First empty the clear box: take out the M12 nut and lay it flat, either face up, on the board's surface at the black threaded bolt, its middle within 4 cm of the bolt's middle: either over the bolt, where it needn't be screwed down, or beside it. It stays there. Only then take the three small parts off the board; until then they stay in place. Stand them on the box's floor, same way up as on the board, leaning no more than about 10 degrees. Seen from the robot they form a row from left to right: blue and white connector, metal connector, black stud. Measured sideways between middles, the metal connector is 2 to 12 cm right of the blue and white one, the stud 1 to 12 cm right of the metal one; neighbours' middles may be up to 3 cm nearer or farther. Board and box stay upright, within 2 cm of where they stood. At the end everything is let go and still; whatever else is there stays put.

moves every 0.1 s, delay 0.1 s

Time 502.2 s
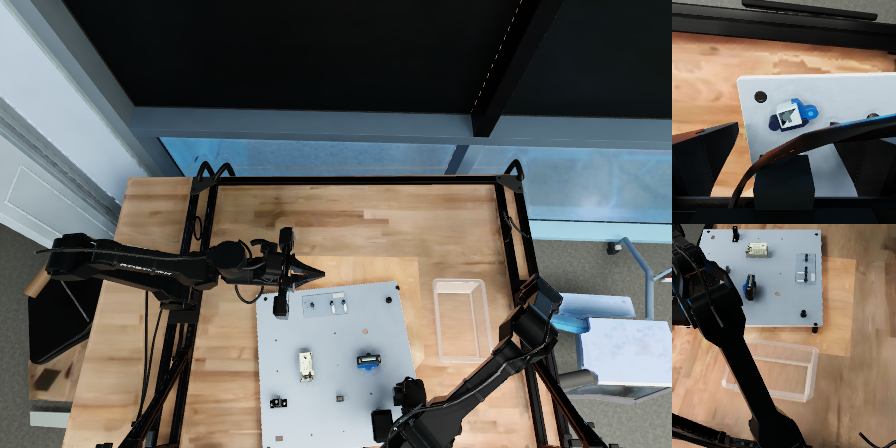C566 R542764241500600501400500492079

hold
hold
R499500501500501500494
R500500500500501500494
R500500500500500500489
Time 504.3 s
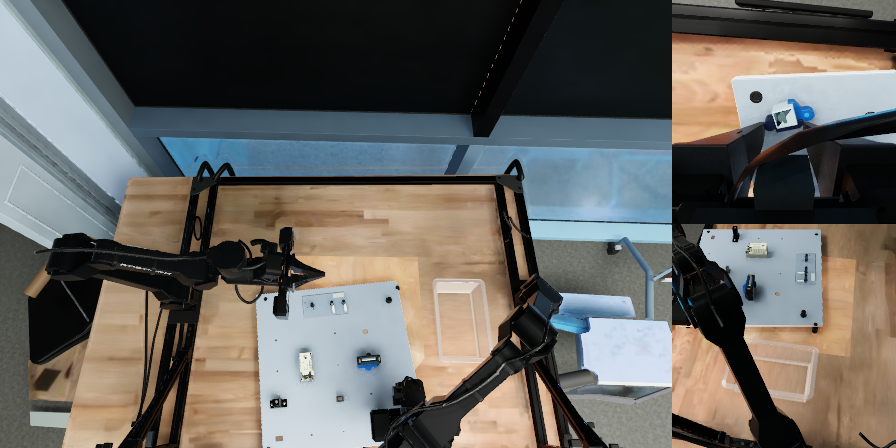C566 R542764241499600501400499493033

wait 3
R501499500
R501498500
R501497500
R500496500
R500496500
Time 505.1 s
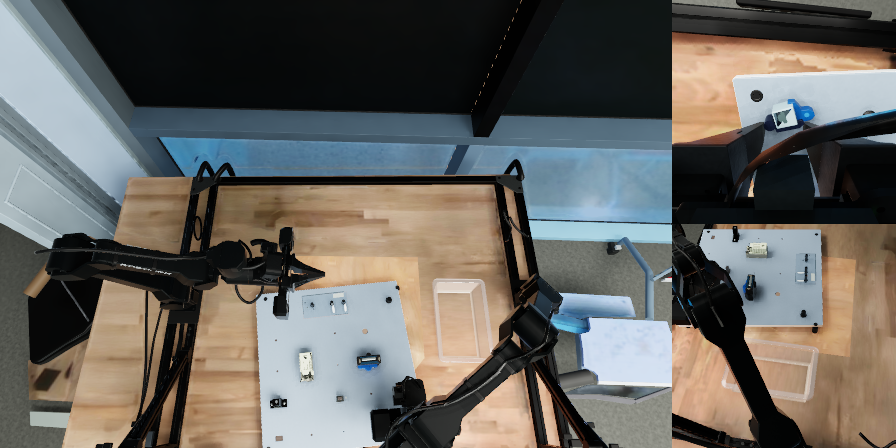C566 R542763241499600501400499493033

R500496500
hold
hold
hold
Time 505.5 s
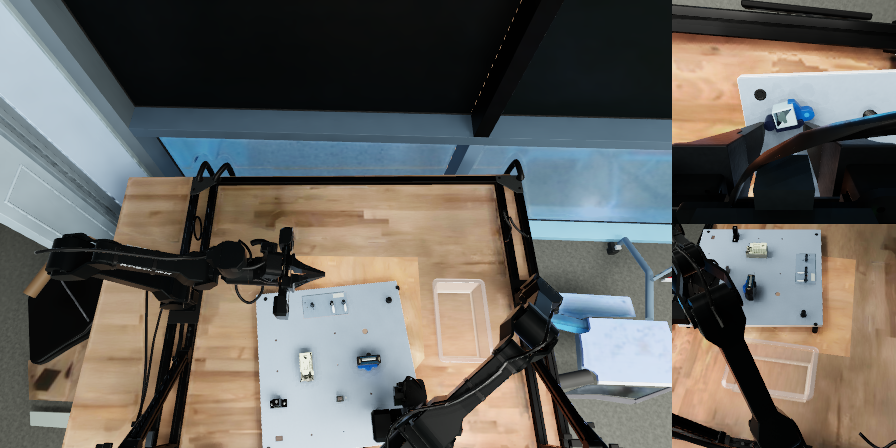C566 R542762241500600501400500493033

hold
R499494504
R500488508
R498491517
R498496520
R499500515
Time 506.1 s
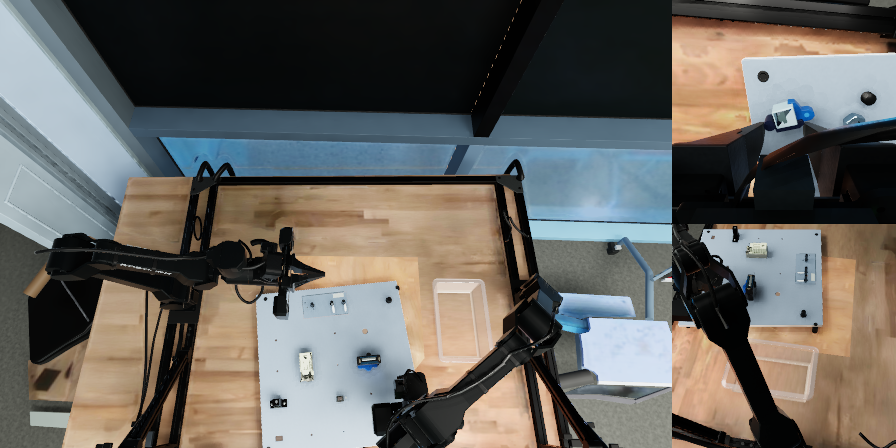C566 R542758245500600501400500493033

R499500511
R499500512
R499500514
R499500510
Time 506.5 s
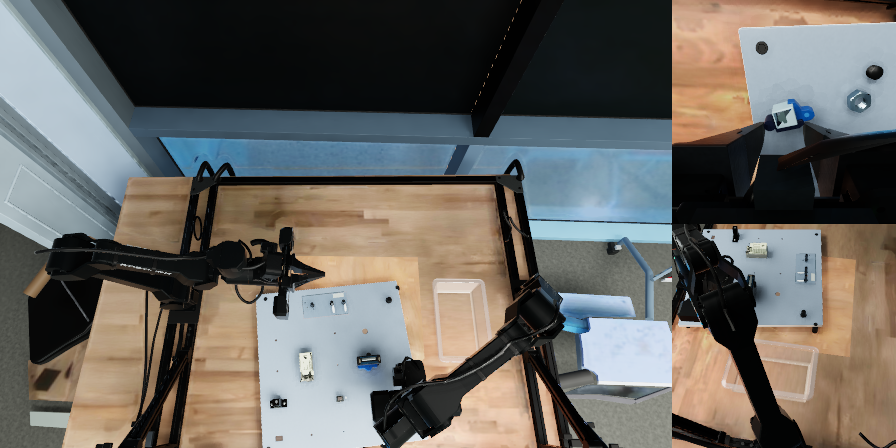C566 R542758251500600501400500493033

R500500508
R499500507
R499500507
R500500506
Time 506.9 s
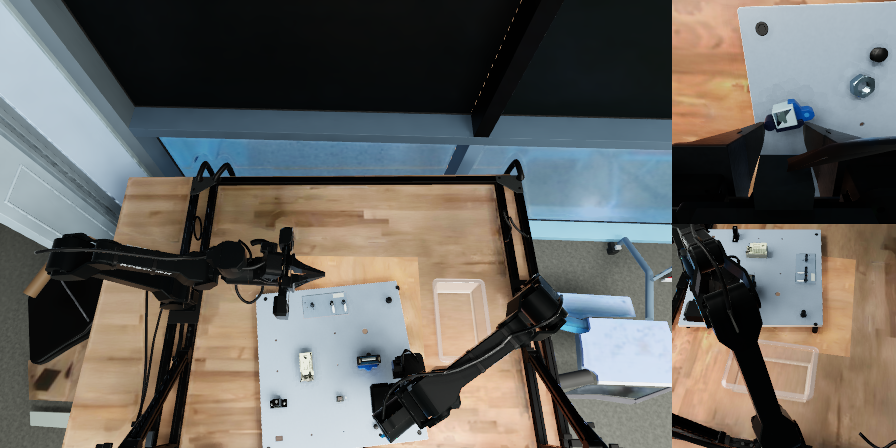C566 R542758254500600501400500493033

R500500506
R499500506
R499500504
hold
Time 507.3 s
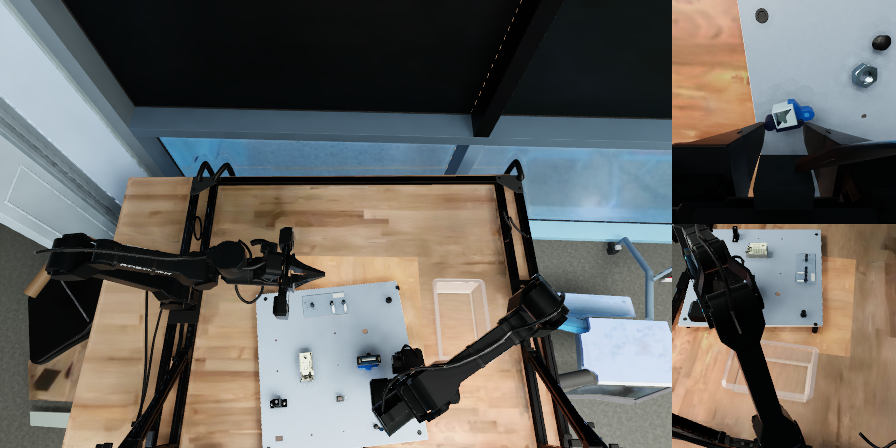C566 R542758256500600501400500493033

hold
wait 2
R507495508
R515490516
R519488521
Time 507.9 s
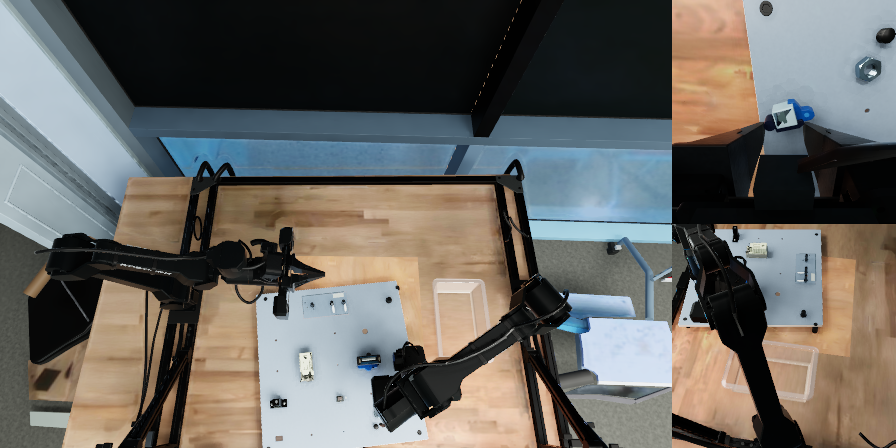C566 R544757258500600500400500493033

R520489523
R518492520501495500500
R516494517501490500500
R515497516501485500500
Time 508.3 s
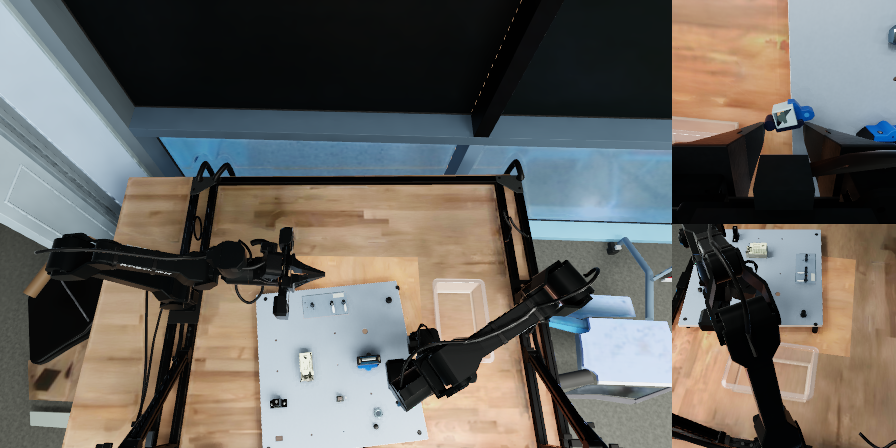C566 R551752266500600501401500489033

R515499517501482500500
R516499518501480500500
R517500519501481500500
R518500520500481500500
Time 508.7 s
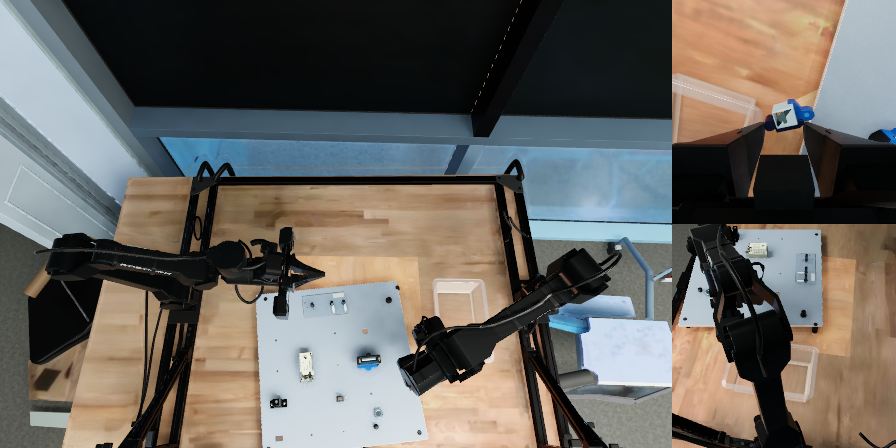C566 R558751273500600501407500464033

R517500520500481500500
R518500520501480500500
R518500519501481500500
R517500518501481500500
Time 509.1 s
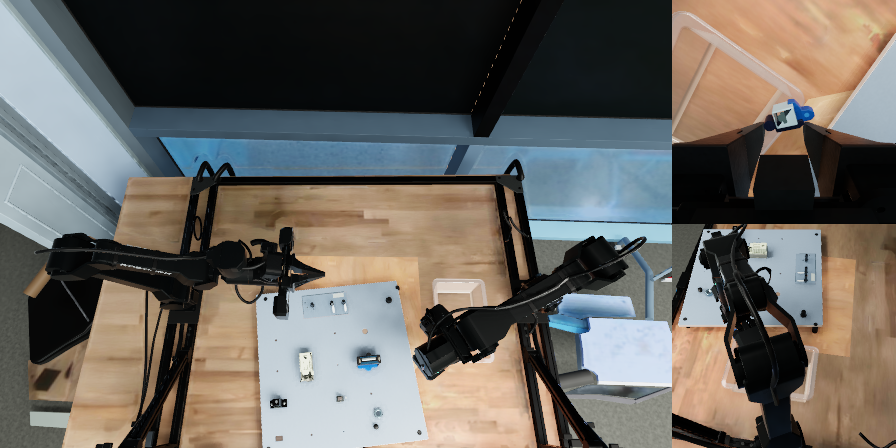C566 R565750281500600501420500441033

R516501518501481500500
R514503516501480500500
R511505514500480500500
R510513513500486500500
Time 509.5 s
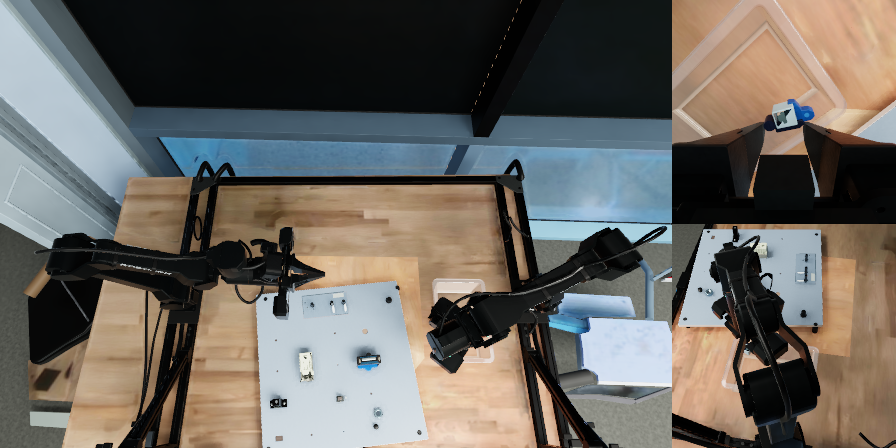C566 R572751287500600501439501421033

R511520513500492500500
R508526508
R504526504
R501520501
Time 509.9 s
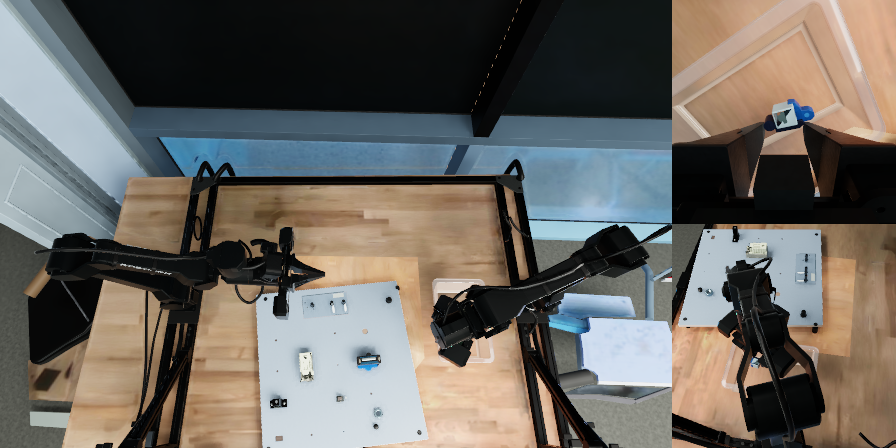C566 R576759291500600501448501415033

R500517500
R500515500
R500513500
R500511500
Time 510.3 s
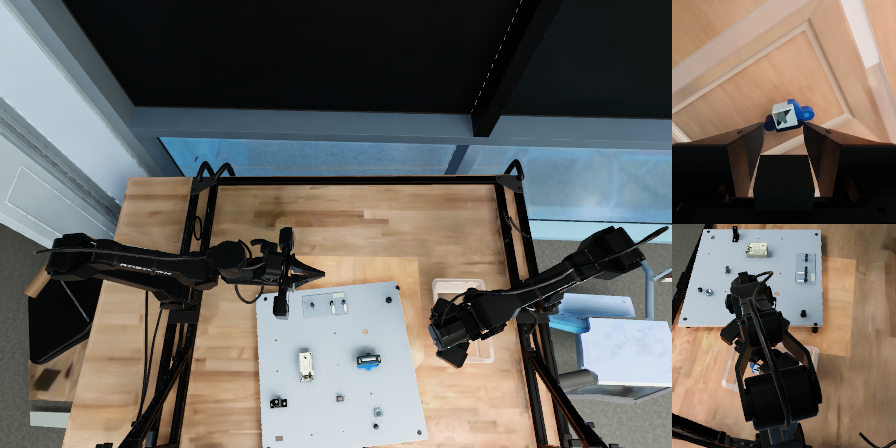C566 R576766292500600501448500415033

R500509500
R500505500
R500504500
R500505500
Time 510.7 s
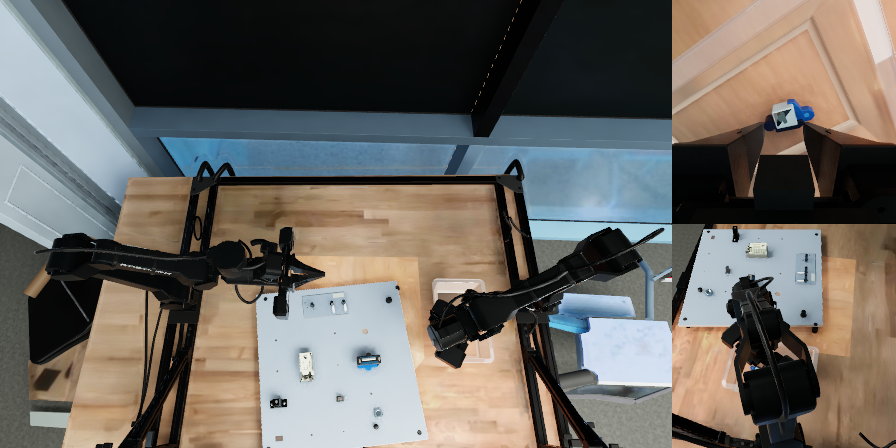C566 R576768292500600501448500415033

R501507499
R500507499
R500505500
R500502500
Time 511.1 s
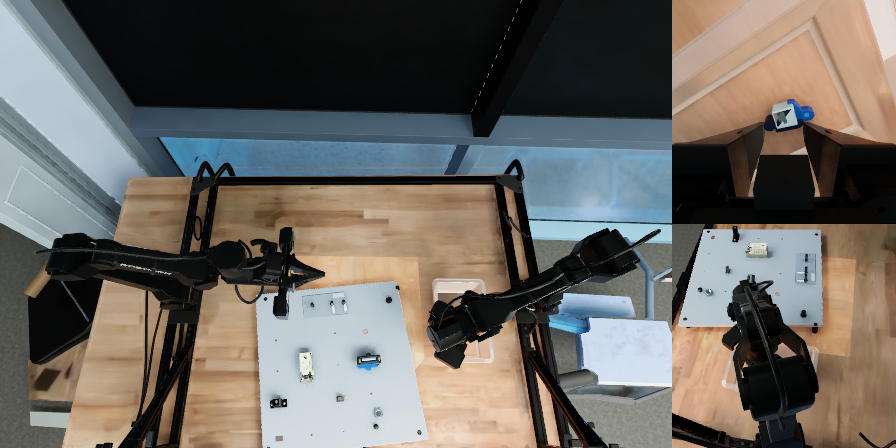C566 R576771291500600501448500415033

hold
hold
hold
R500500500500500500514
R500500500500500500510
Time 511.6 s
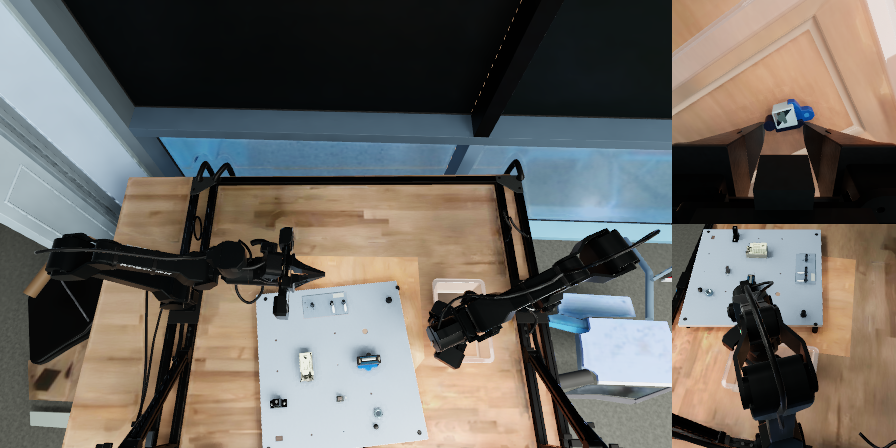C566 R576771291500600501448500415034

R500500500500500500506
hold
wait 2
R500485500
R500470500
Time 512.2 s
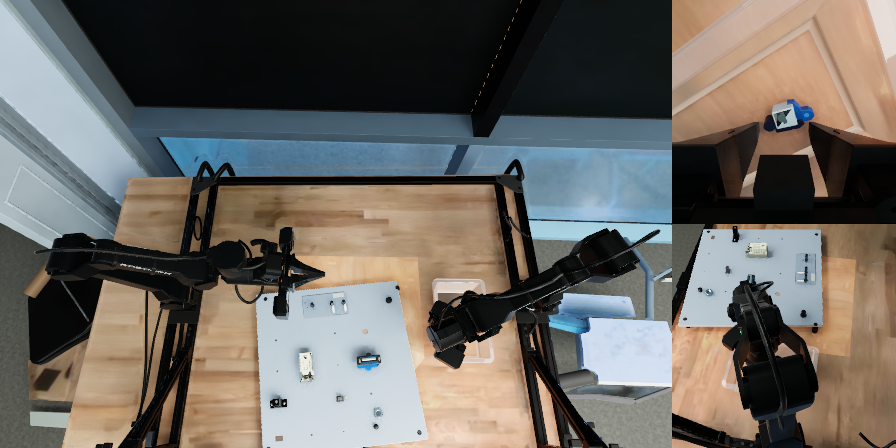C566 R576770291500600500448500415043

R498460499
R498459499
R488466493500498502500
R481474489501496502500
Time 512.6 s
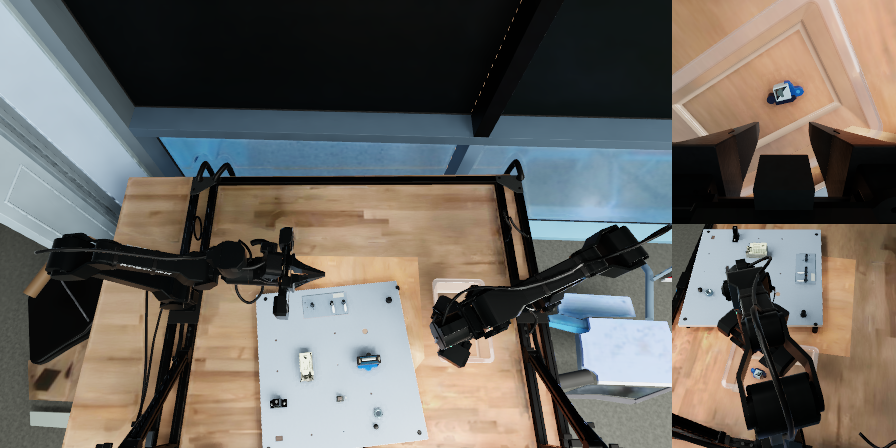C566 R575756291500600501448501415043

R474486484501493504500
R470493482501491505500
R469499482501491504500
R468499482501491504500
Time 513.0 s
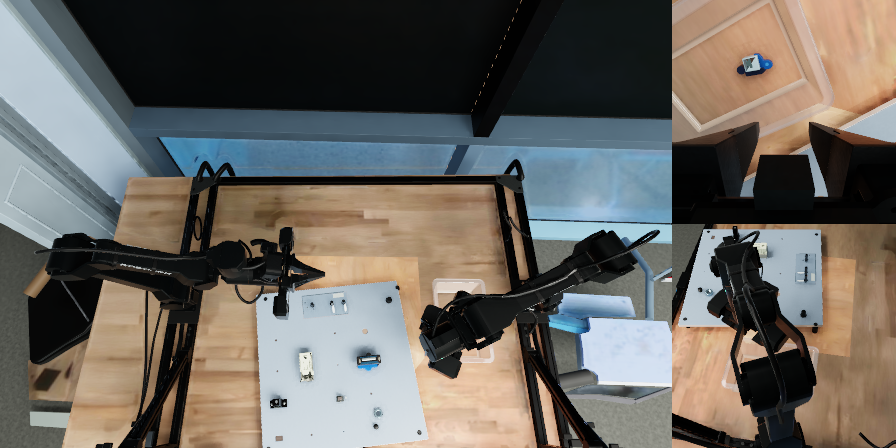C566 R564751285495600502456499410043

R468500481501492504500
R469499481501491505500
R469499481501492505500
R469499482501492504500
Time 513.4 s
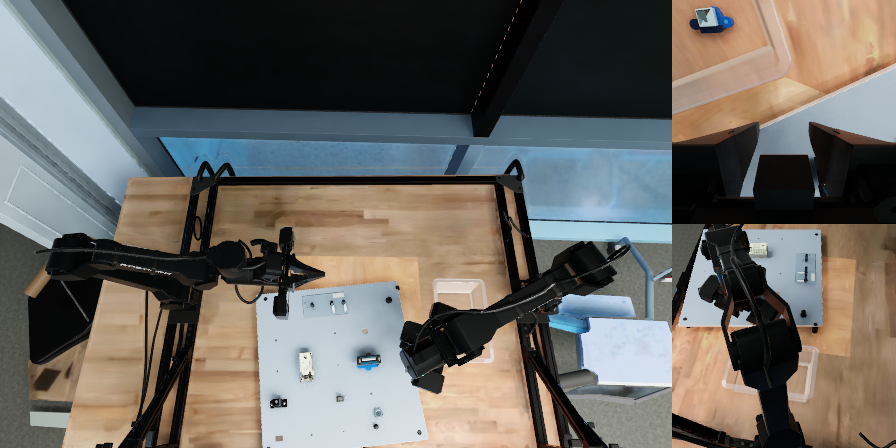C566 R551751278490599502467499406043

R469499481501492504500
R469499481500492504500
R468500482501492504500
R468499481501491504500
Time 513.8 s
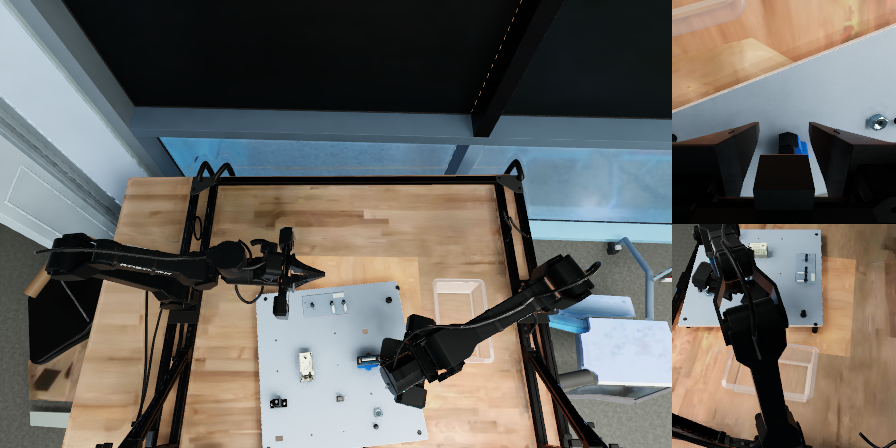C566 R539751271484599502478498402043

R469499482501492504500
R470498482501492504500
R469499482501492504500
R469499481501492505500
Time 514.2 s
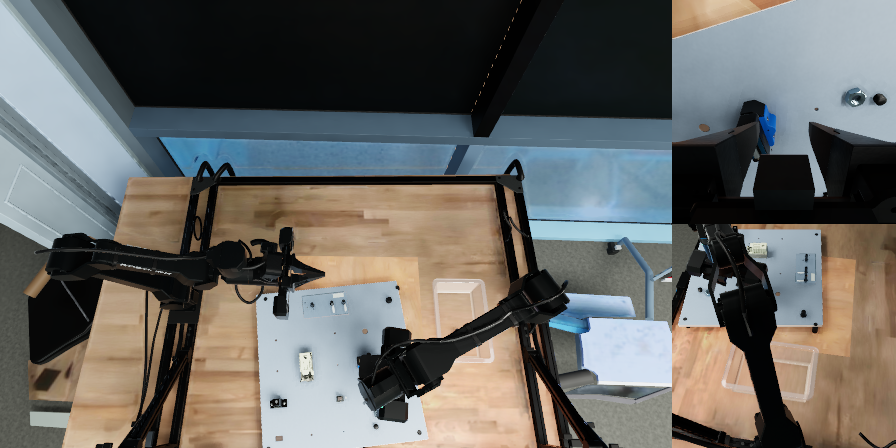C566 R526752264479598501489499401043

R469500481501491504500
R470499482501492504500
R481498489500495503500
R484500491500495503500
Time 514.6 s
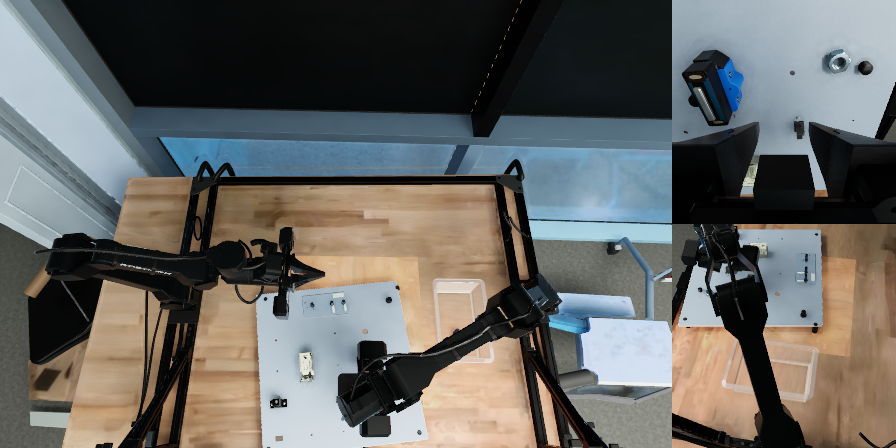C566 R514752258474597499501500400043

R483502491501494503500
R483501491501494503500
R489500494501497502500
R493503496
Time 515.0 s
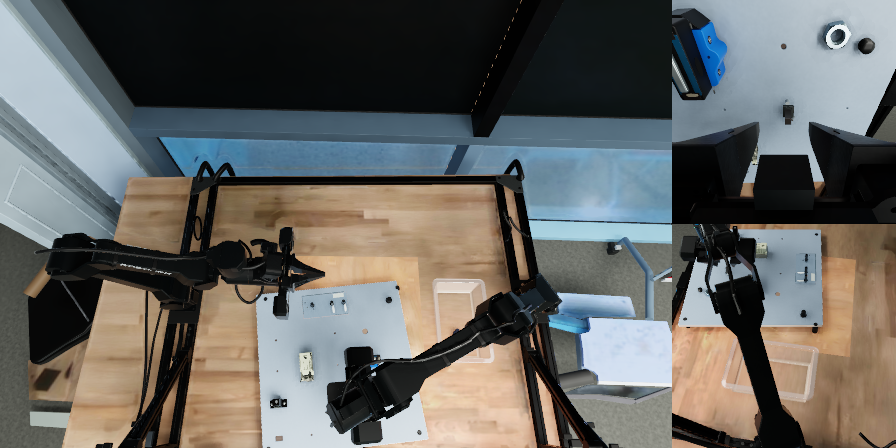C566 R508753255471596498508500400043

R494506498
R494507497
R495506497
R496505498
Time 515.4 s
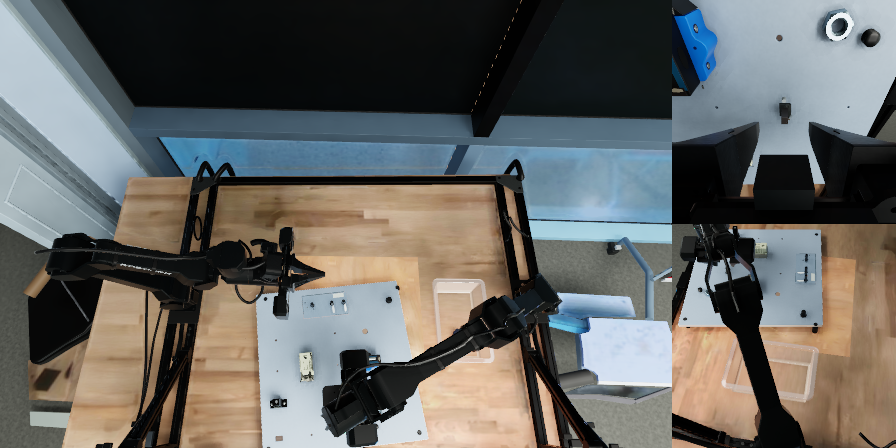C566 R506755254471596499508501400043

R496505499
R496504498
R496504498
R497503499
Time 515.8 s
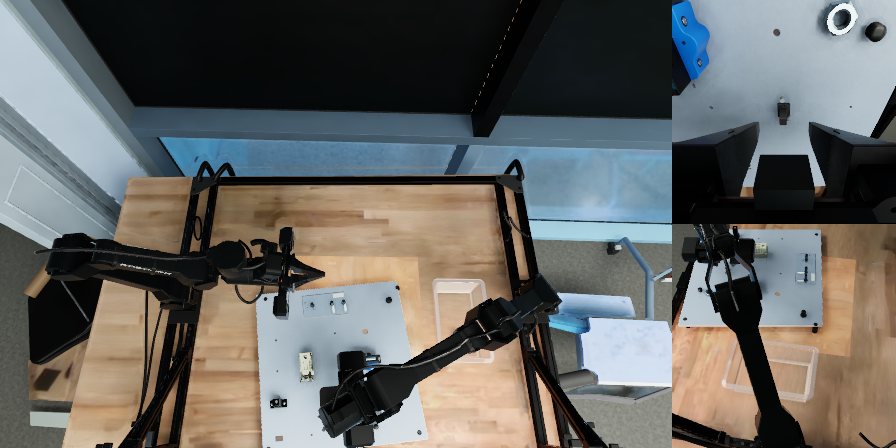C566 R505757253471596499508501400043

R498501500
hold
hold
hold
R498503500500499500483
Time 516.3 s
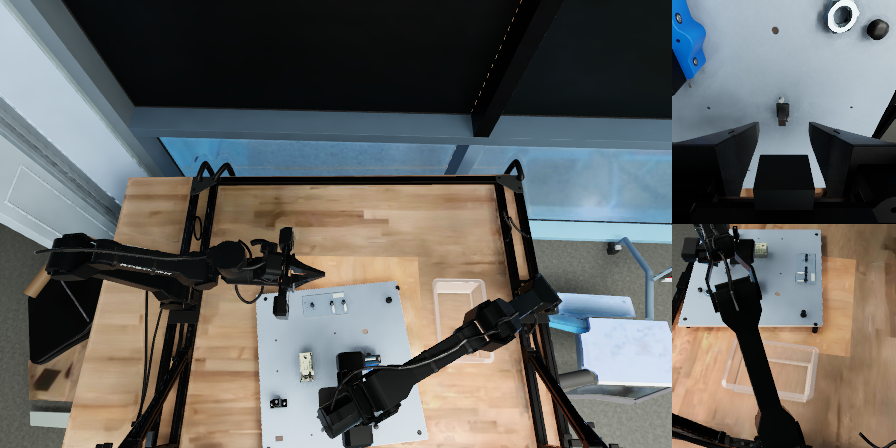C566 R504758253471596499508501400043

R497505500499499500484
R497507500500500500490
R498507500
R498503499
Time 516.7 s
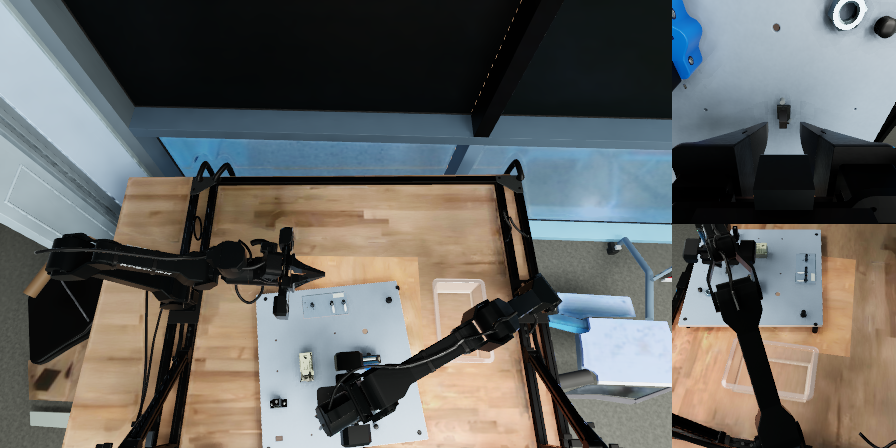C566 R503760253471596498508501400027

R499503499
R497504500
R498505500
R499503500
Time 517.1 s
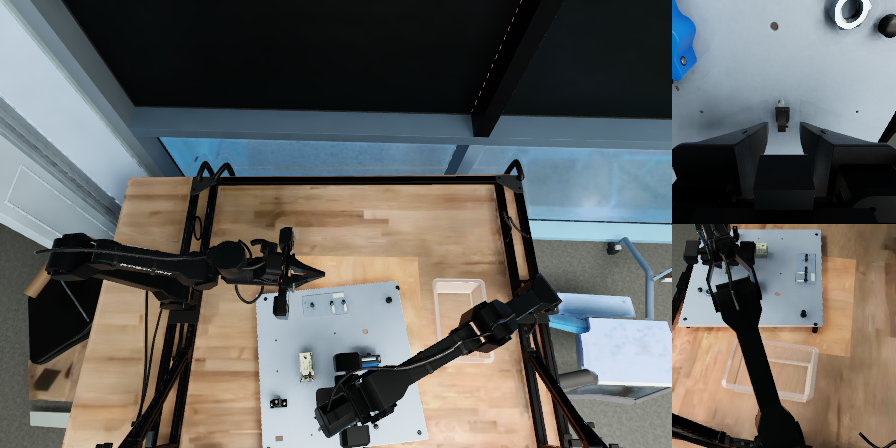C566 R503761253471596498508501400027

hold
hold
hold
hold
R500499500500500500473
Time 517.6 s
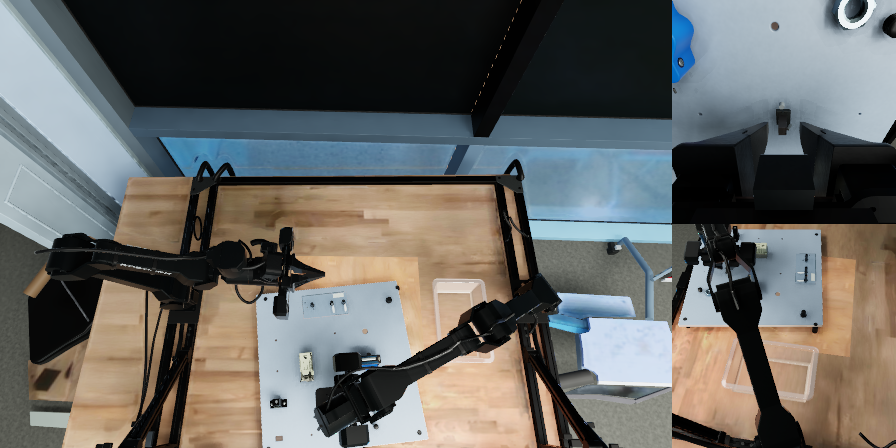C566 R502762253471596498508501400027

R500499500500500500473
R499499500499499500486
R500500500500499500490
R500500500500500500490
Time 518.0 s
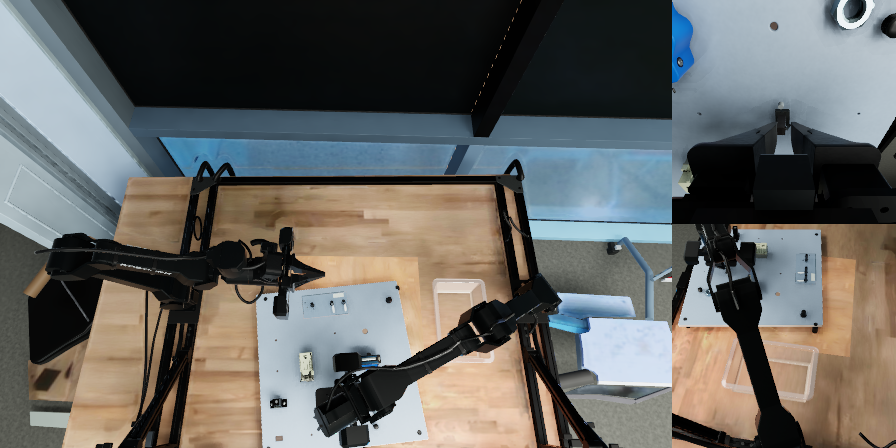C566 R502762253471596498509500400011

R500500501500501500490
hold
hold
hold
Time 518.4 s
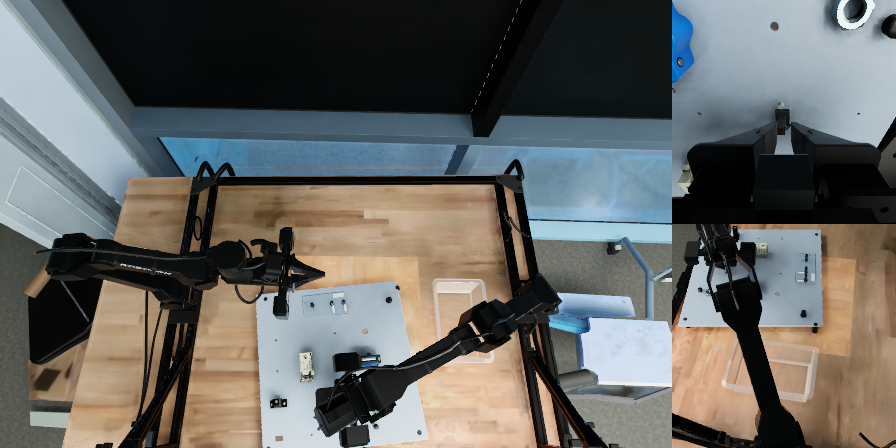C566 R502762253471596498509501400011

hold
R500494500
R500487500
R504479503
R509473507
R519483514
